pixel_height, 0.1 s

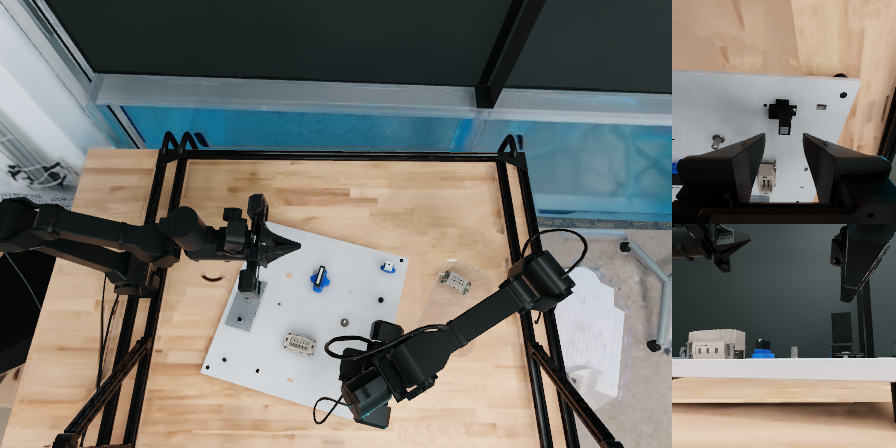R 64 931 97, -26 96 7, -23 1 -97, 37. Camera 1029, 0 91 42, 100 0 0

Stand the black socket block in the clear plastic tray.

R370373094499499498499
